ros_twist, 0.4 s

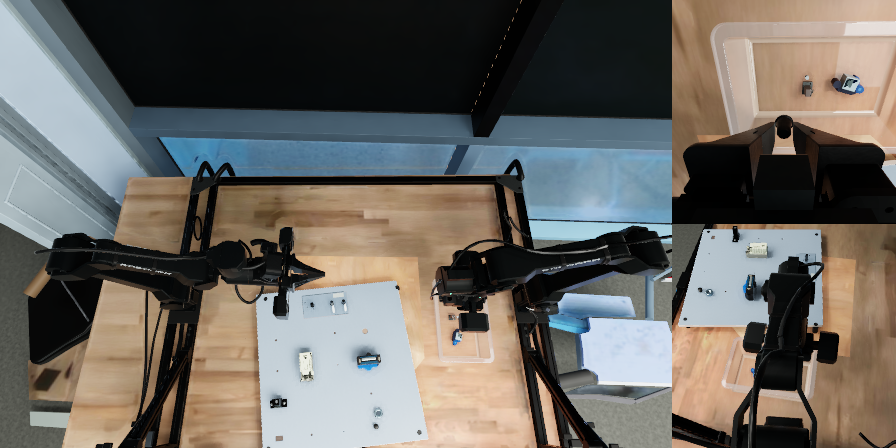R 200 15 98, 8 -1 -100, 1 100 -1, 14. Camera 489 262 1089, 2 -41 -91, -100 -2 -1

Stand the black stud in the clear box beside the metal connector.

twist: {linear: {x: -0.013, y: 0.001, z: 0.002}, angular: {x: 0.00, y: 0.01, z: 0.03}}
gripper: {position: 0.000}
